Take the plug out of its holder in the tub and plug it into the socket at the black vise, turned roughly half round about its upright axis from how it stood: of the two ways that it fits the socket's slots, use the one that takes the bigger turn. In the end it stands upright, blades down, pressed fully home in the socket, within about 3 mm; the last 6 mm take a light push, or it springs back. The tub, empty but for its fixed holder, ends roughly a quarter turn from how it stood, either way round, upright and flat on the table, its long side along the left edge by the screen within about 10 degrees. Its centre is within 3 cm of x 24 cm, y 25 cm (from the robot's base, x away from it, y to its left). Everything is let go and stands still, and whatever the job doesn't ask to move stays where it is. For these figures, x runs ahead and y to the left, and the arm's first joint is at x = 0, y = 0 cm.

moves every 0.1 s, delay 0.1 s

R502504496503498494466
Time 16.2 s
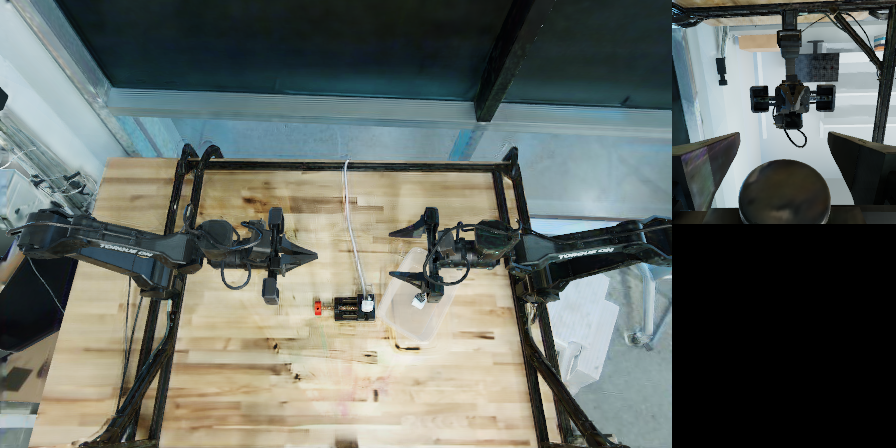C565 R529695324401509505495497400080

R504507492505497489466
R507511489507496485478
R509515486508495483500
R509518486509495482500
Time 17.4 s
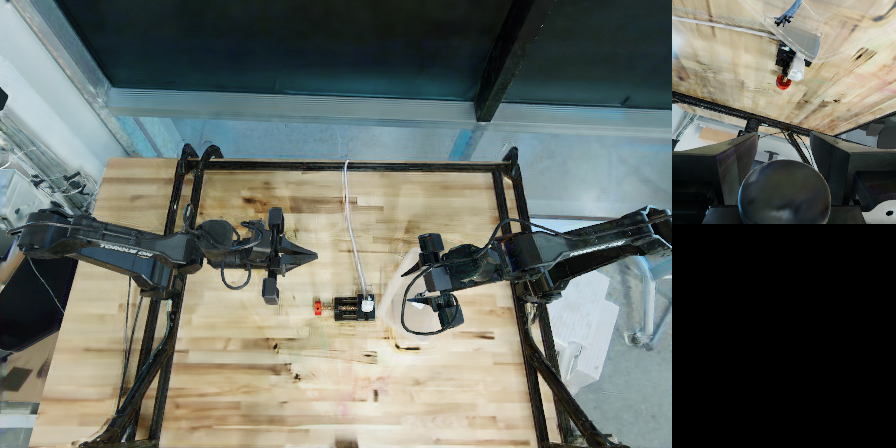C565 R540713311428569499523523405047

R510522493508495481500
R509521495508495481500
R508520496509495482500
R507519497509495482500
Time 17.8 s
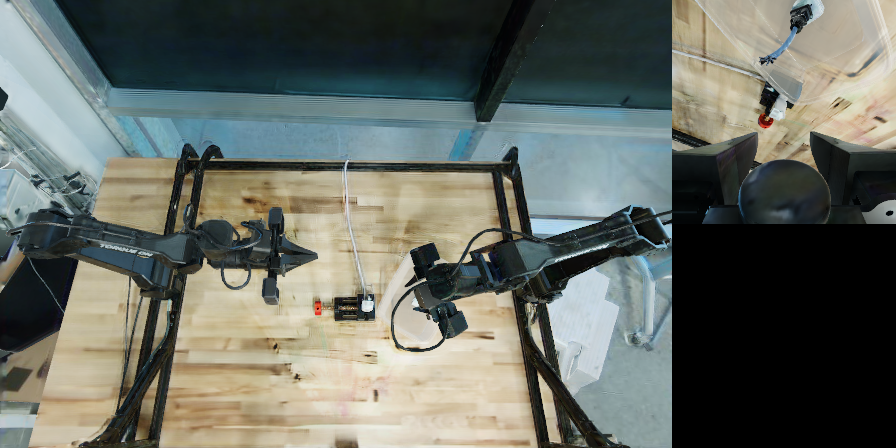C565 R544721308448585504536526410047

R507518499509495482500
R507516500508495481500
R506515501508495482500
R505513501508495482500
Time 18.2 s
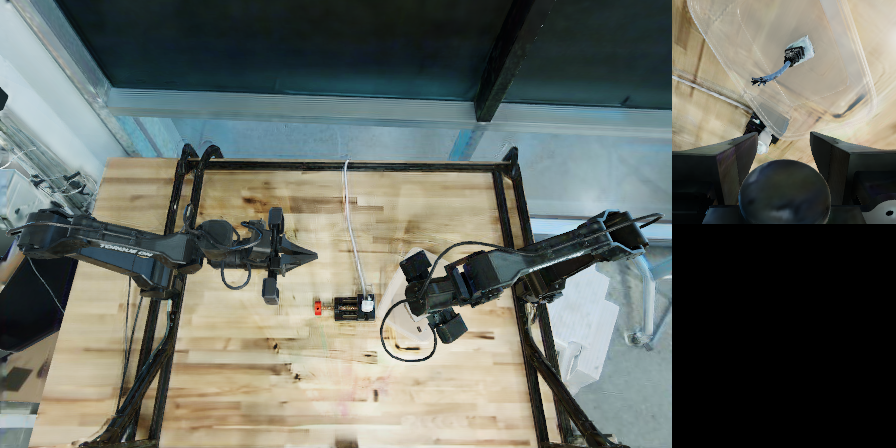C565 R547728308471595511549525416047

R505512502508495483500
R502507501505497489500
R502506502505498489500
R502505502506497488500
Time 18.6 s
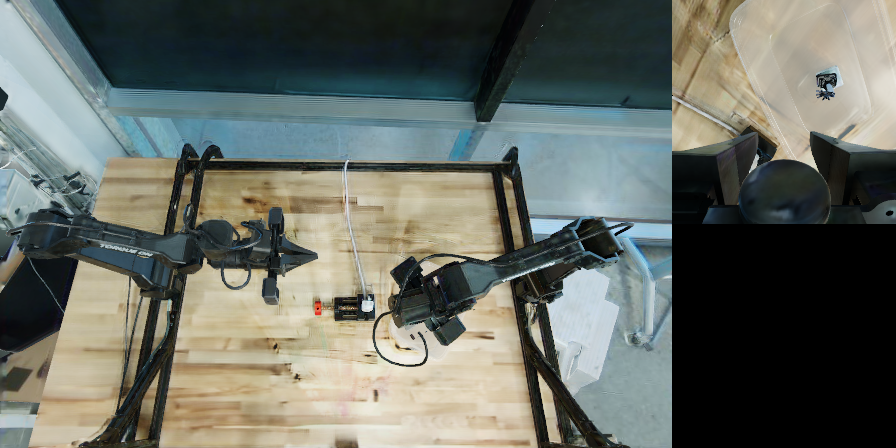C565 R548732308490598519558521422047

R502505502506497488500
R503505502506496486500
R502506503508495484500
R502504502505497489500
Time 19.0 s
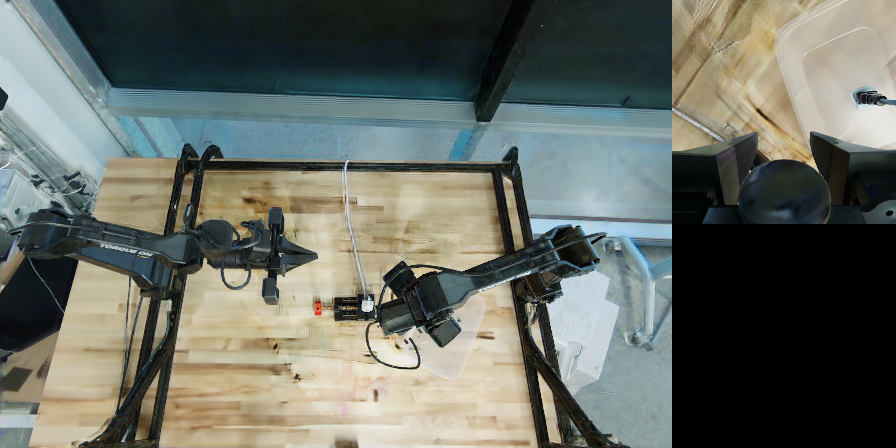C565 R549734309506596527565516426047

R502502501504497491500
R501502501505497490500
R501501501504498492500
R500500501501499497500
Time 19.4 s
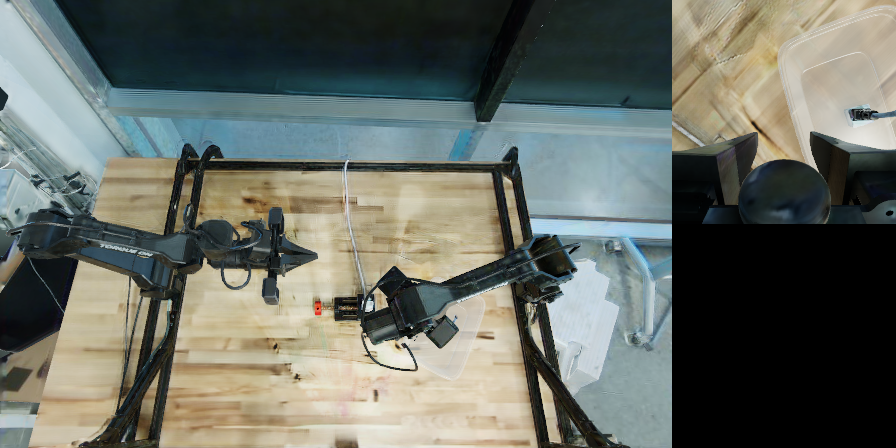C565 R550735310519592534571511430047

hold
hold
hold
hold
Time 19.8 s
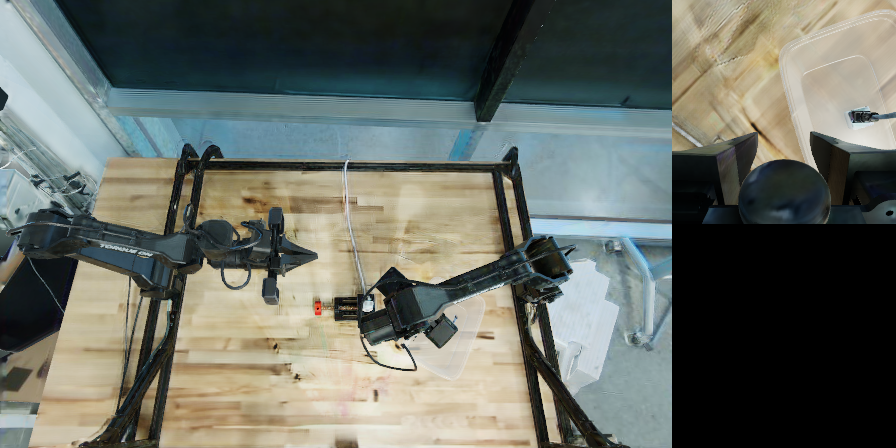C565 R549735310519592534571511430047

R506500488
R512501475498499500500
R516501469497498500500
R517501473497498500500
R515501479
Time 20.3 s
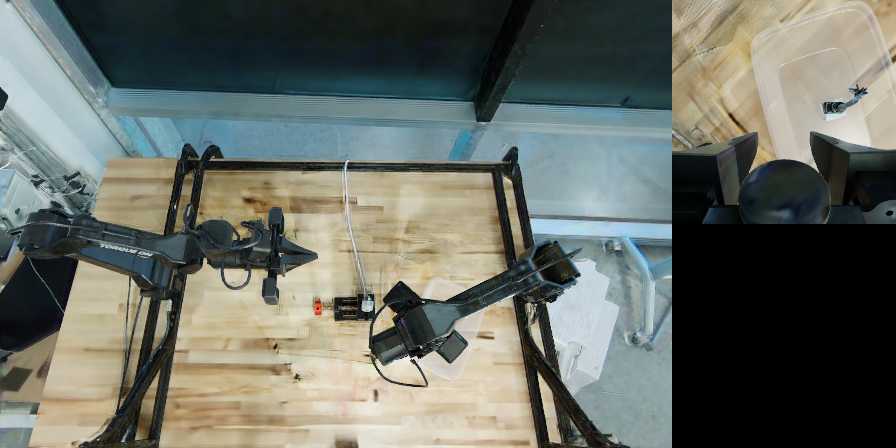C565 R554735301519593532573509432047

R512500483499499500500
R509500487
R508500490499499499500
R508501492
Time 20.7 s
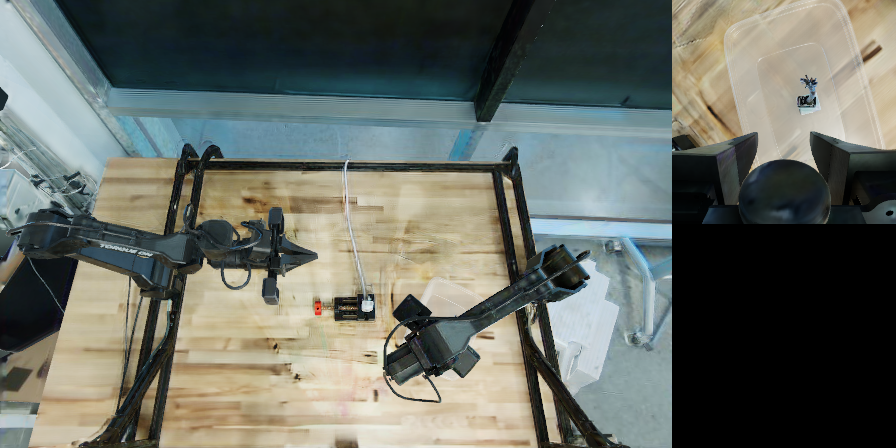C565 R558735294518593532574508433047

R507501494
R505500495499500500500
R504500496
R505500496
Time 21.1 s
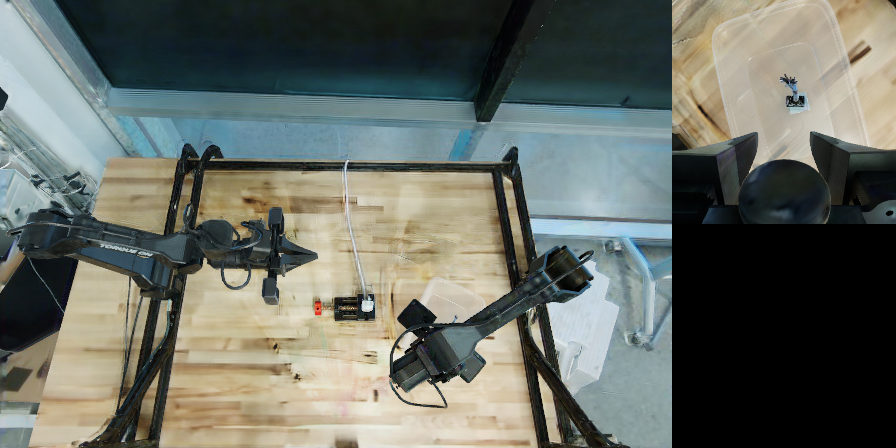C565 R561735292518593531574508433047

R505501496500499500500
R504501496
R502500498
hold
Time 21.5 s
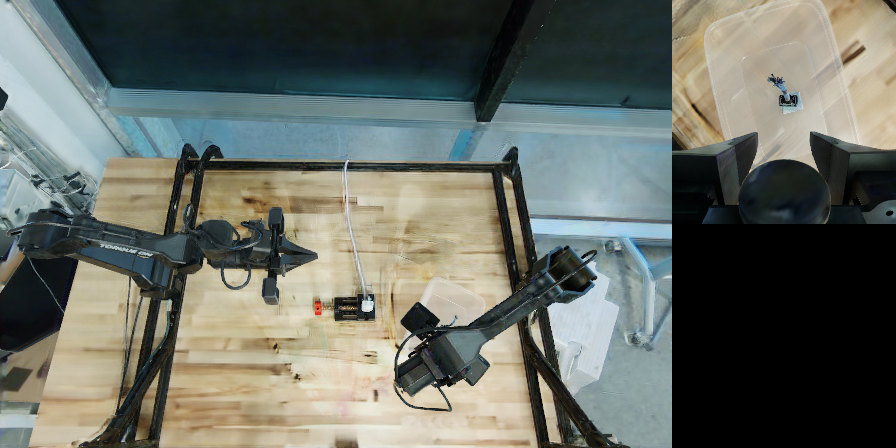C565 R562735290518593531574507434047

hold
hold
R504511505502500494500
R508521509505500488500
R510526512507501487500
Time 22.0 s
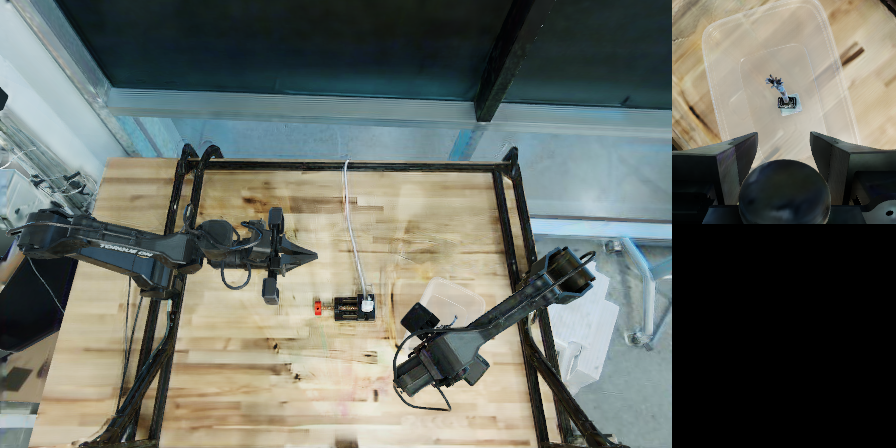C565 R563738291522592532574505433047

R510524511506500489500
R508520509503500494491
R507518507501500498491
R504513505500500500491
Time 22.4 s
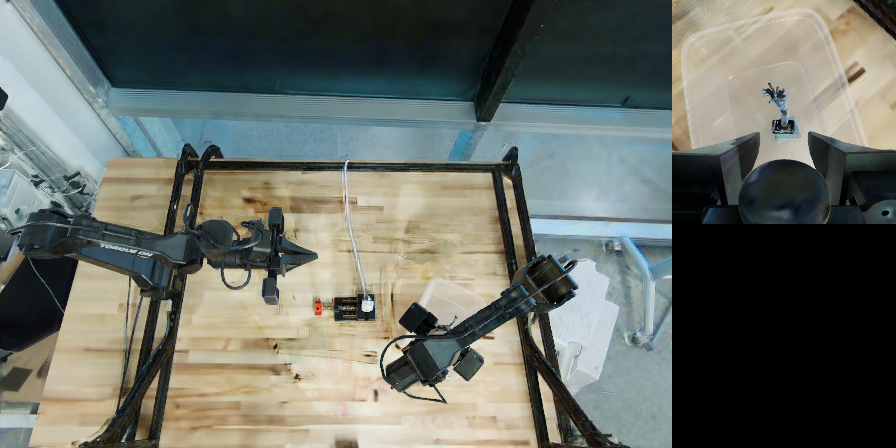C565 R567747295534586537574500433041

R503508503
R501503501
R501501501
R501501501500500500466
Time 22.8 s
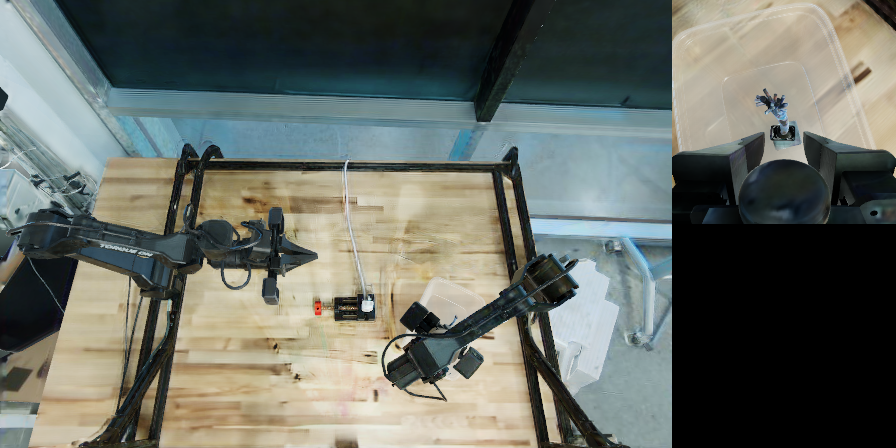C565 R568749296534587537574500433035

R501500501500500500466
R500500500500500500479
R500500500500500500482
R500500500500500500483
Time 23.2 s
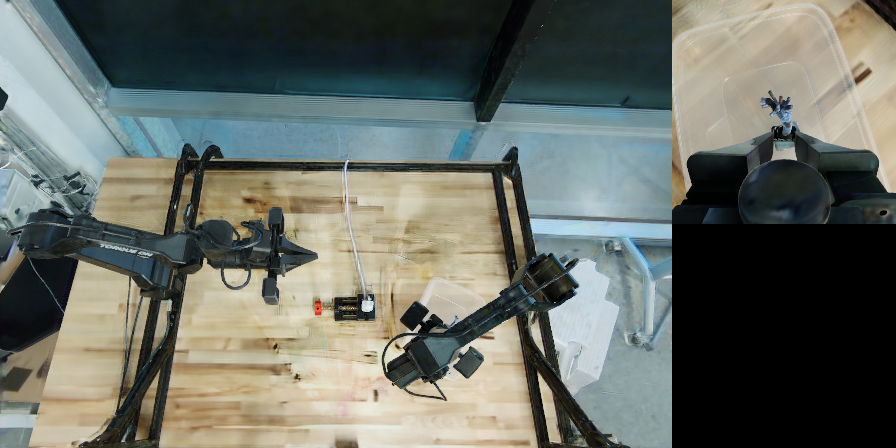C565 R568749296534587537574500433019

R501500500500500500482
R500496500
R500493500
R499486500
R499481500
R499474499498500506490
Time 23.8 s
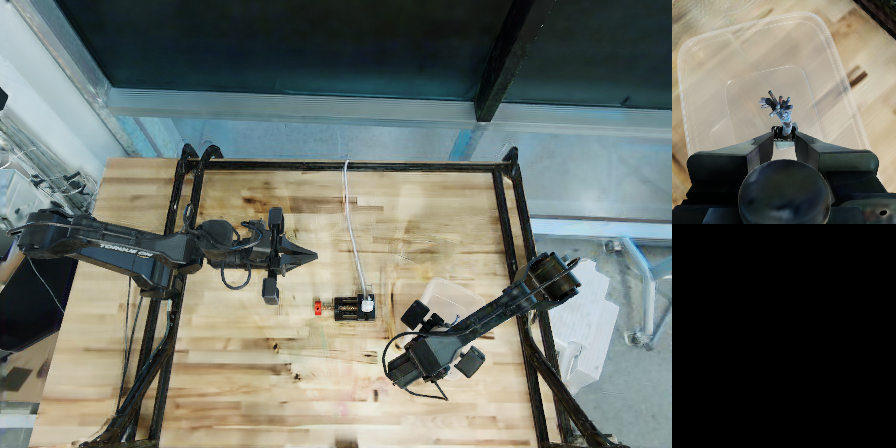C565 R568746296534587537574500433019

R499471499495500511490
R499473500495500510490
R500477500497500506490
R500487500
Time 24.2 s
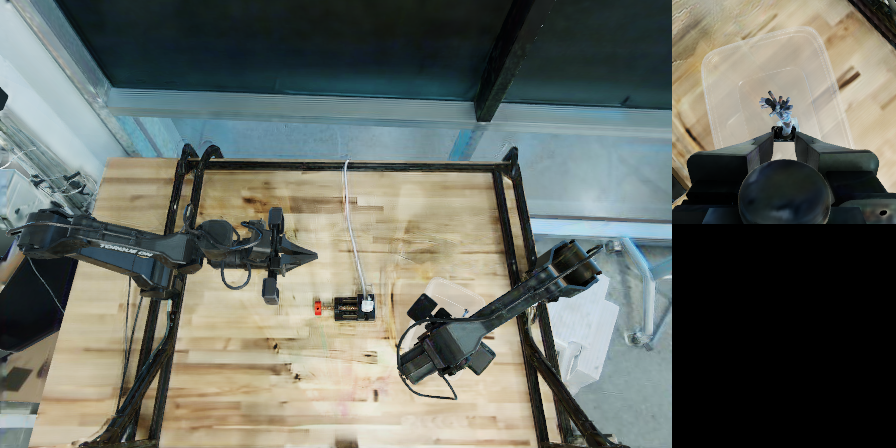C565 R567735296524592532574504433019

R500496500
hold
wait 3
R500500500503515505490
R500500500506530510490
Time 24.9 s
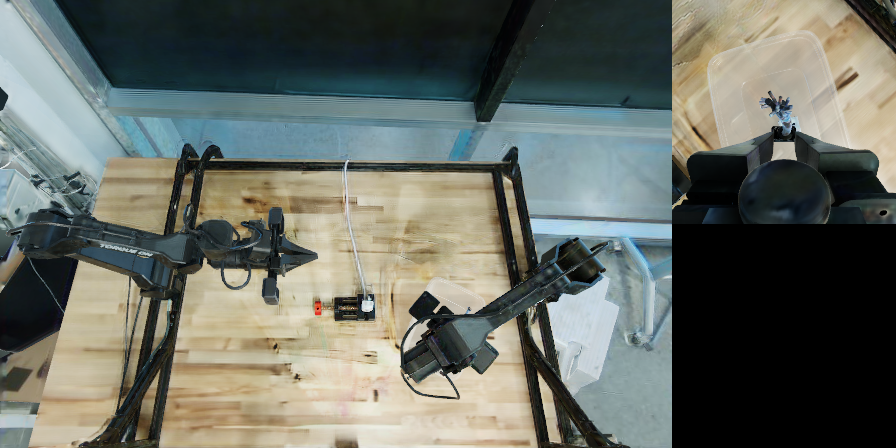C565 R567733296523592532572506431019

R500499500510544515490
R500500500511551516490
R500500500511555518490
R500500499512555518490
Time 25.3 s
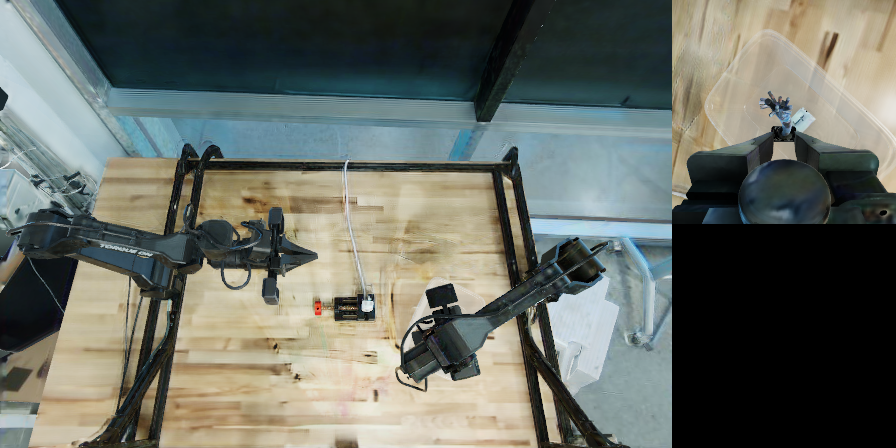C565 R567733296523592532517529406019

R490497503504539515490
R479494506496524513490
R471492509491515511490
R467491508491515510490
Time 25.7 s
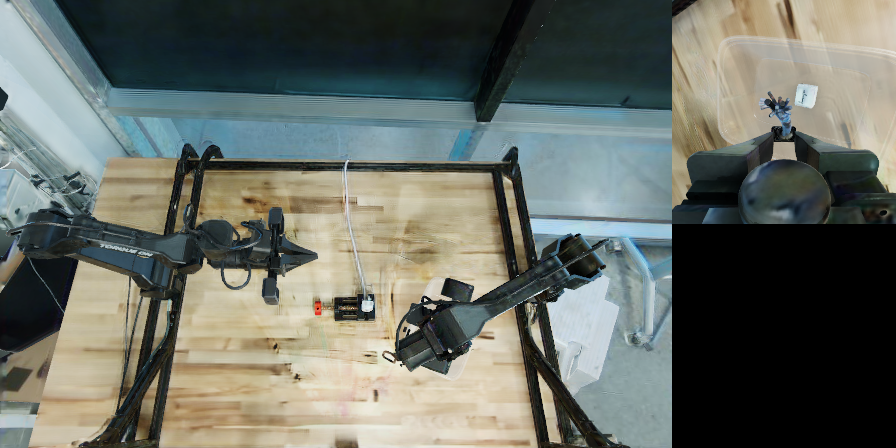C565 R562732298519595526465531411019

R467492509491516509490
R468493509490516509490
R471494508490517507490
R471495508489517507490
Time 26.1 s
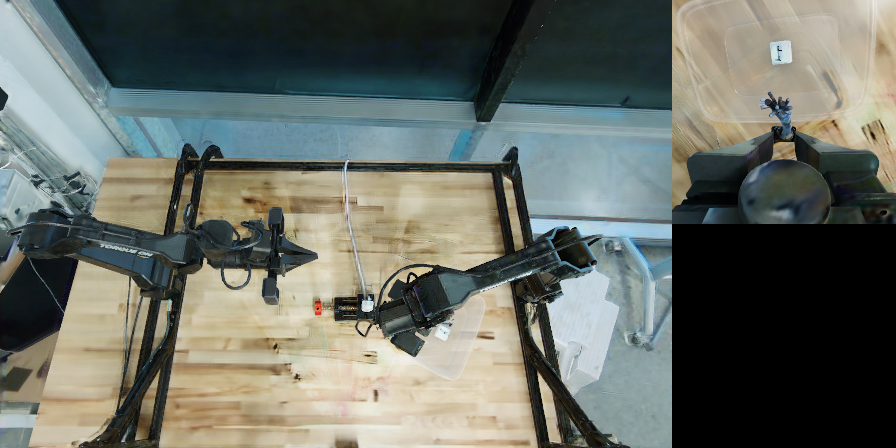C565 R549729301510599510443514419019

R472496507489517505490
R474497506489517504490
R476497506489517503490
R478498506488517501490
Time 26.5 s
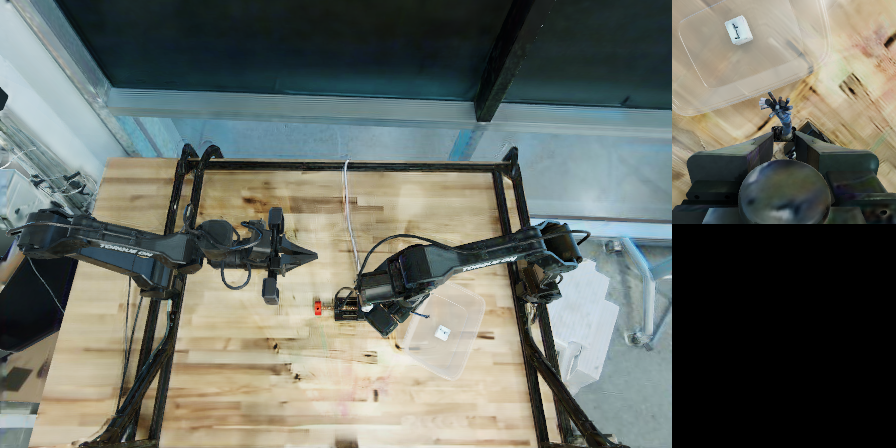C565 R539728304504600494424499435019

R479499505488517500490
R481499505488517499490
R482499505488517498490
R484500504488517496490
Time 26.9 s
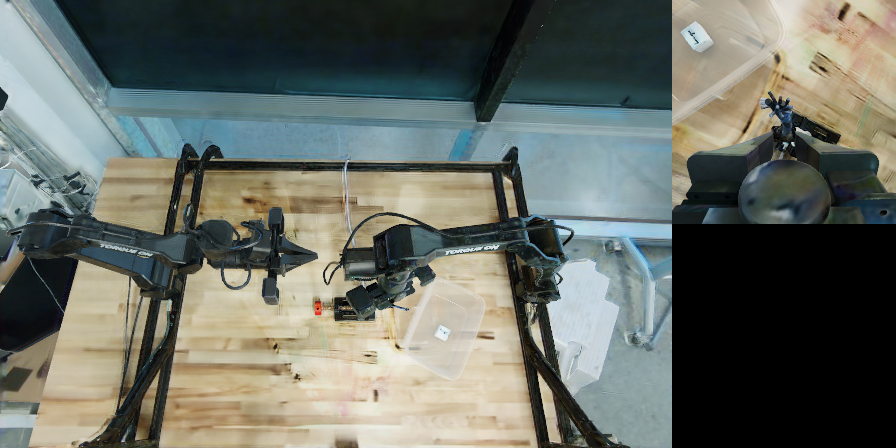C565 R531728306501597478411490456019

R490501502492510497490
R492502502492510497490
R491501501491511496490
R492501502493510496490
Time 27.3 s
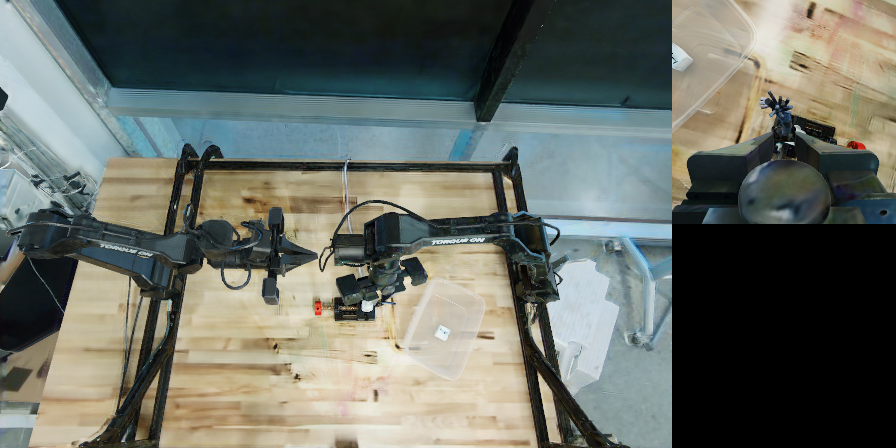C565 R526729307500594466404490473019

R494501502493509496490
R494502501493509496490
R494502501492510495490
R496503500493509494490
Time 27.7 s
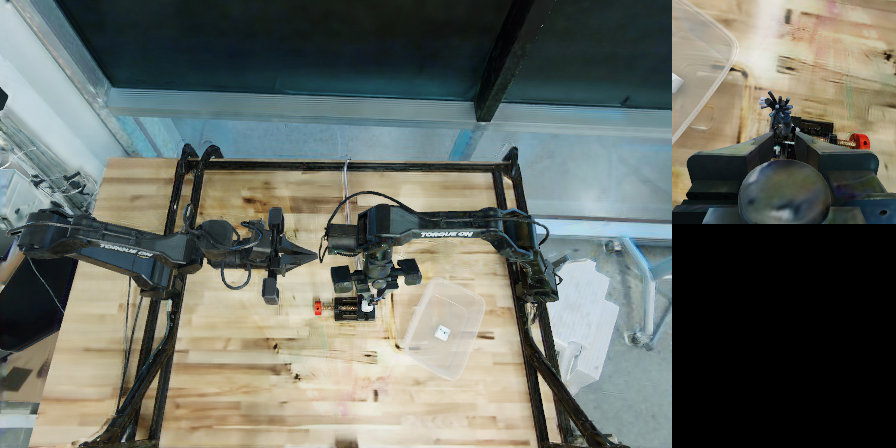C565 R523729308500590457401494488019

R497504500492509494490
R498504501495506496490
R499503500498503499490
R499503500
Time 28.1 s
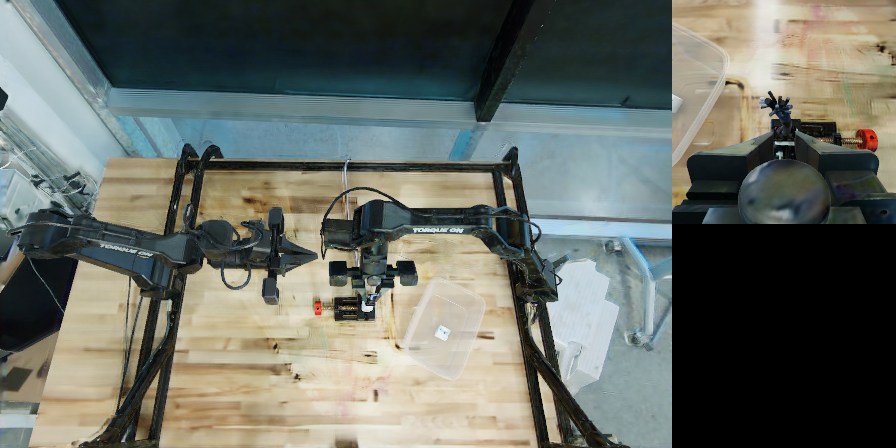C565 R522731308501586450400500499019

R500502500
hold
hold
hold
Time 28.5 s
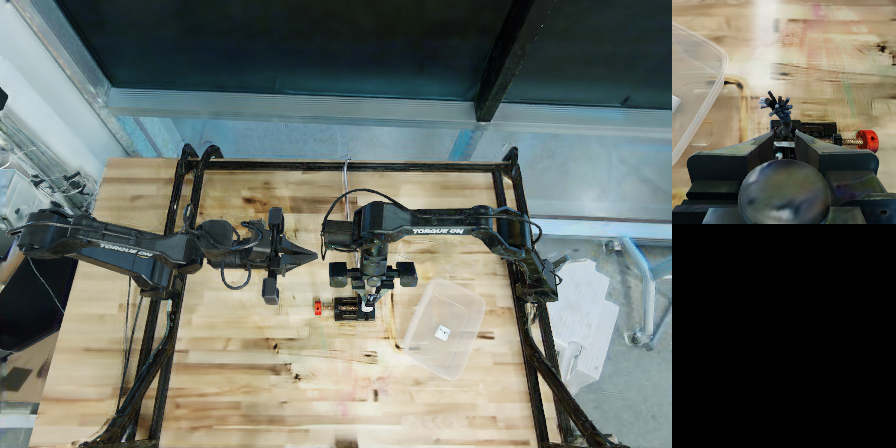C565 R522732308501586450400500499019

hold
R498502502
R497503503500500501490
R497502503
R499503501
R499504500
R500506499
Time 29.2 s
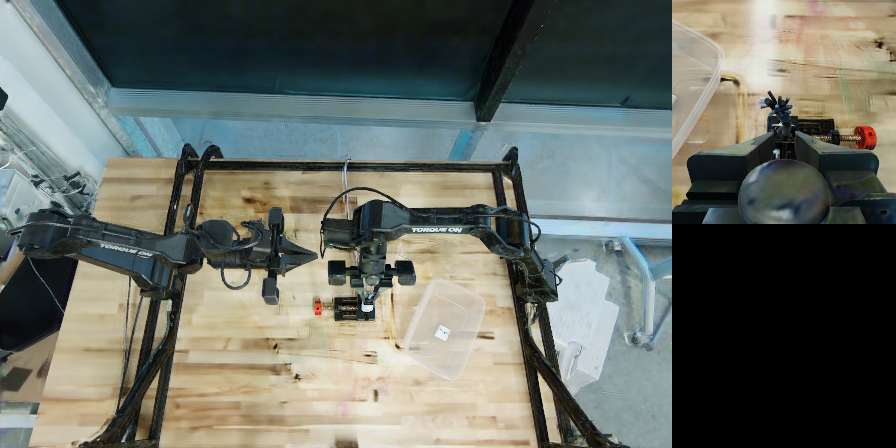C565 R521733309500586450400499499019

R500505499
R500505500
R500505501
R500503500
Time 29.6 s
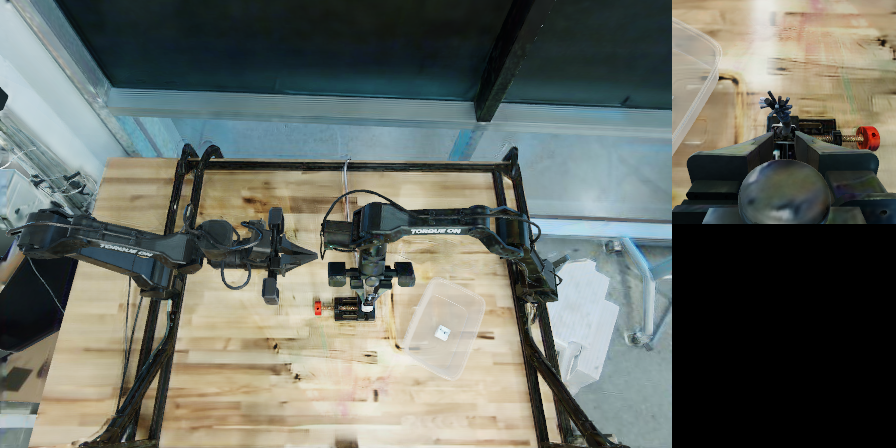C565 R522734309500586450400499499019

hold
hold
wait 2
R500503500
R500506500
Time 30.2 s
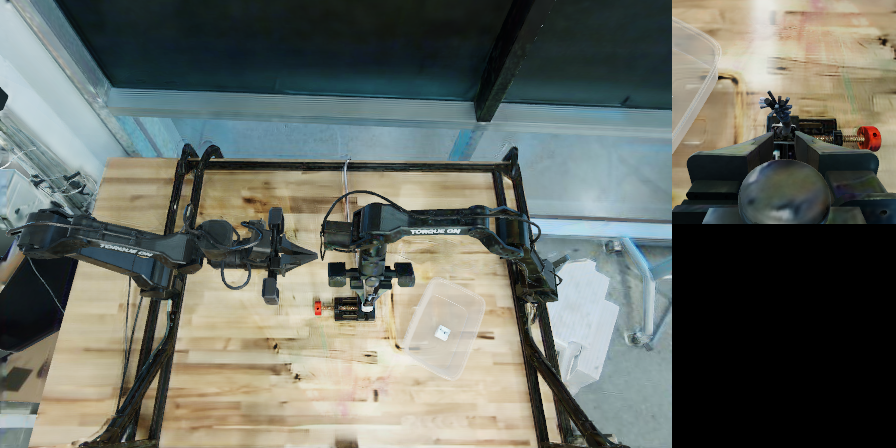C565 R522735309500586450400499499019

R500507500
R500507500
R500504499
R500504500
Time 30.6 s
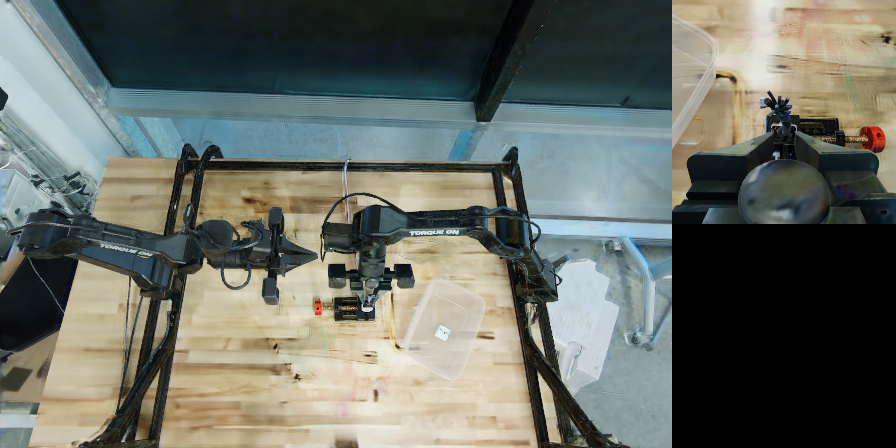C565 R522737309500586449400499499019

R500506500
R500504500
R500503500
R500503500
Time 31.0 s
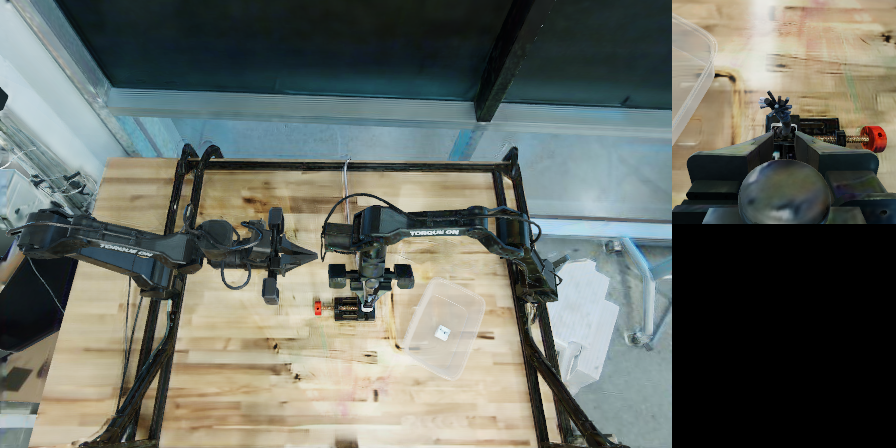C565 R522738309499586449400499499019

R501500500
R501498500
hold
hold
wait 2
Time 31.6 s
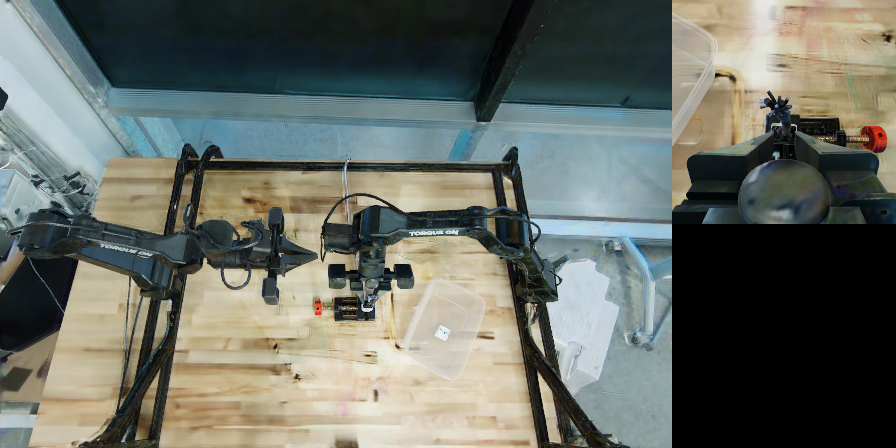C565 R522738309499586449400499499019

R500500500500500500533
R499500500500500501533
R500500500500500500527
R500500500500500500507
hold
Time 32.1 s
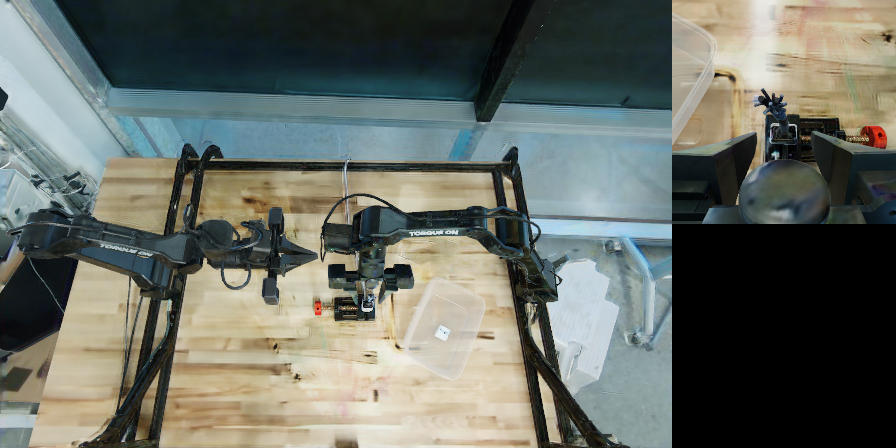C565 R522738309499586450400499499050

hold
hold
R502498507
R502494514
R512489520503495503500
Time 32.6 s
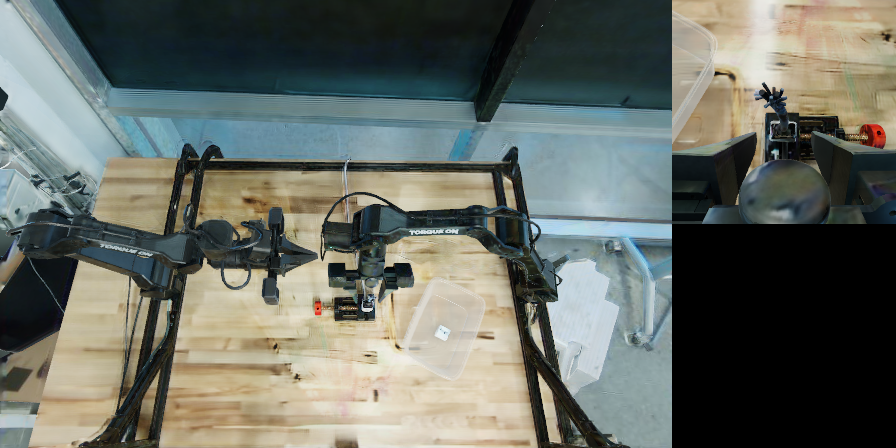C565 R522737311499586449400498499050

R522486520506490505500
R516491512504492504500
R520496503504492504500
R530497496505490504500
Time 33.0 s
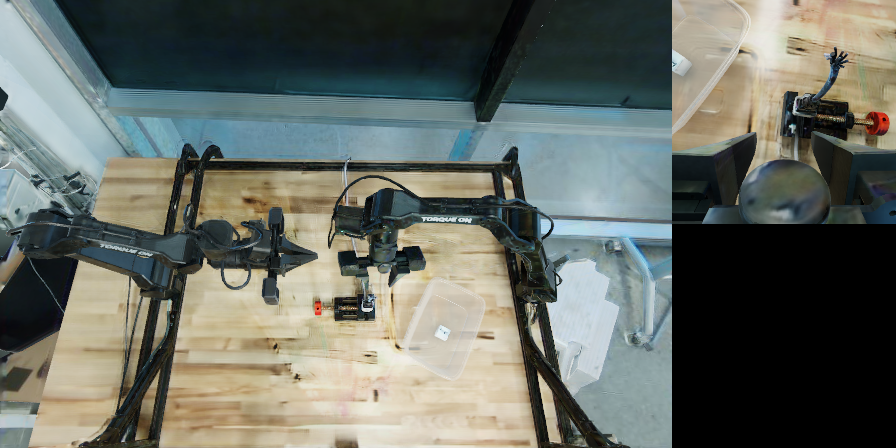C565 R528733317500589454401494489050

R533496495506489505500
R531498491506489505500
R532500487507488505500
R529501487506489504500
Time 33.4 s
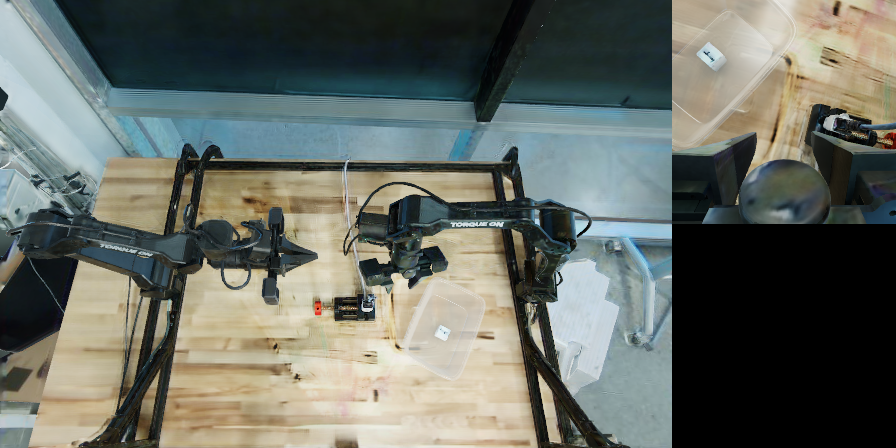C565 R541732314500592461404489473050

R528502486507488505500
R529504484508486505500
R522503487506489504500
R521505487506488503500
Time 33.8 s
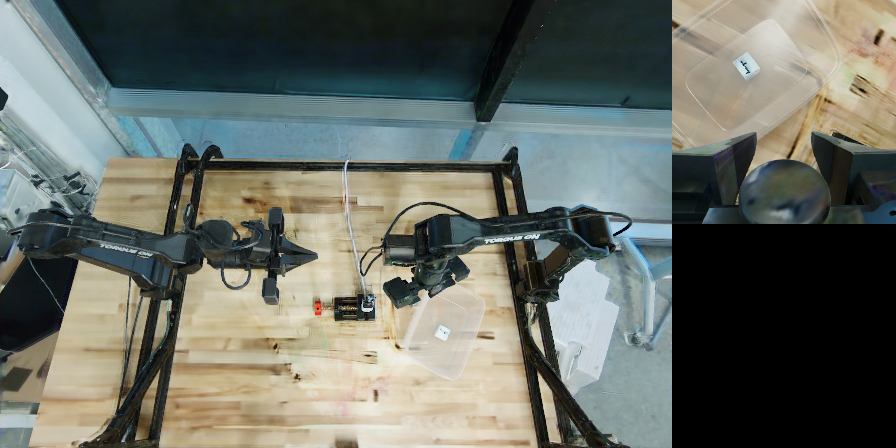C565 R552732308500595470412486455050

R523506484507485504500
R516505488506489503500
R514506490506489502500
R514506488507487503500
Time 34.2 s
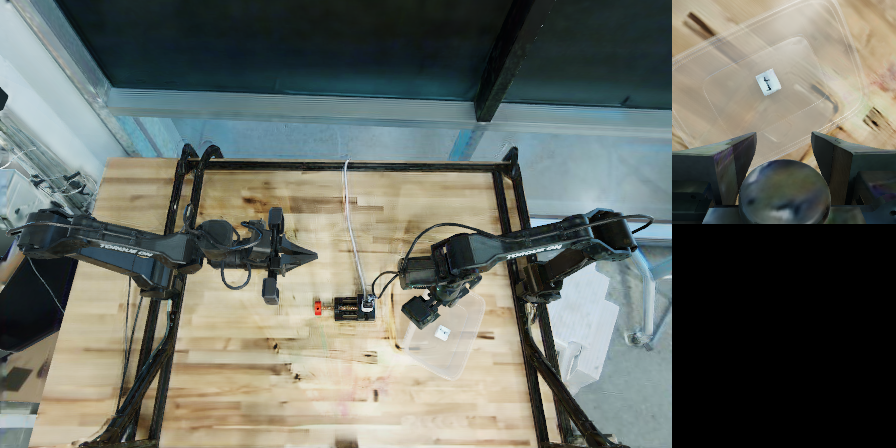C565 R560734303501597477421487440050

R512505489505489502500
R509505492505490502500
R509506492506489501500
R509506492506488501500
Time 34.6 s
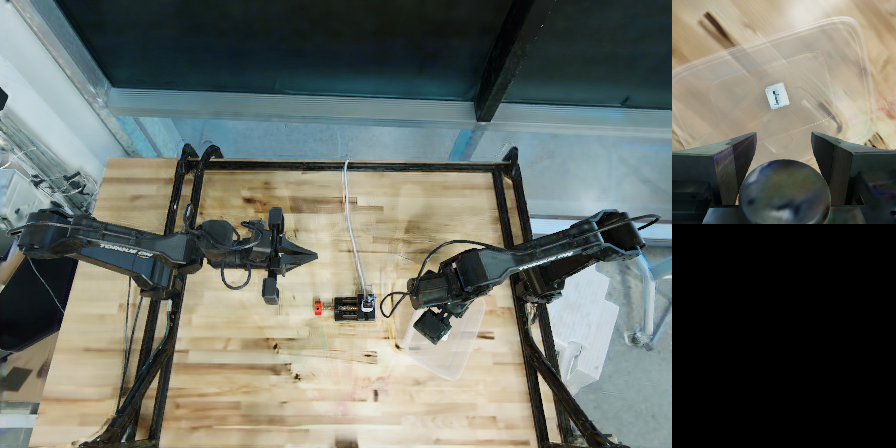C565 R565736299501599485432490427050

R504503496503493501500
R503502496503493501500
R503503496504492501500
R504504495504491501500
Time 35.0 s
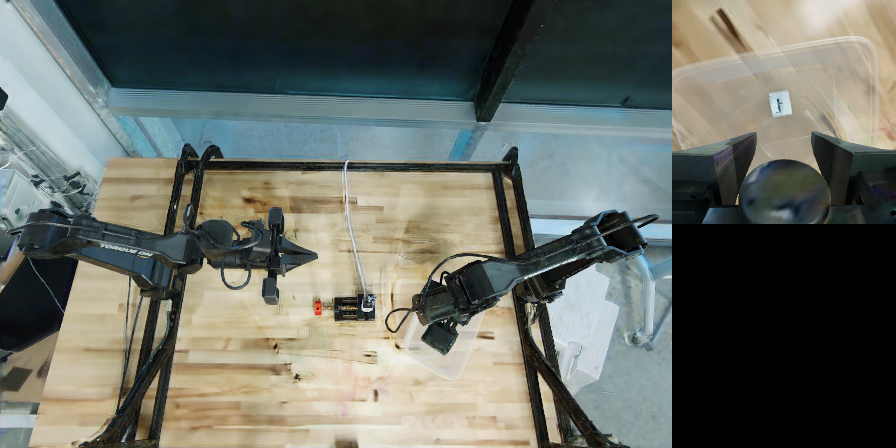C565 R567738297501600491442493419050

R504504497504492500500
R502502498503495500500
R502502497503493500500
R502502496504491501500
